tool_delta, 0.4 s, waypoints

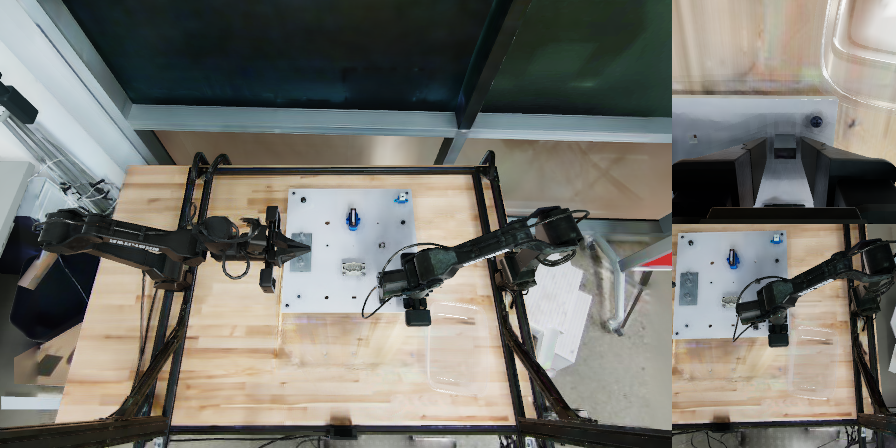R 200 987 251, 0 100 0, 1 0 -100, 25. Camera 1030, 0 90 43, 100 0 0

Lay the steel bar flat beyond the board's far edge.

R500502500499500500475
